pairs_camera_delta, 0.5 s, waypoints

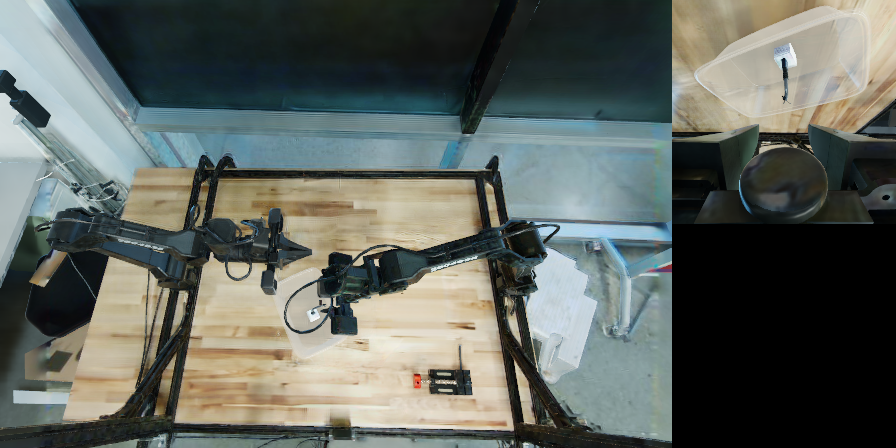R -27 185 900, -60 38 70, 5 90 -44, 47. Camera 1046, -2 -42 -91

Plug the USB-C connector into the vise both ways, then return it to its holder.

position x=-29 y=+32 z=+58 rotation rx=+2.8 ry=+14.2 rz=-10.5 grip=-1
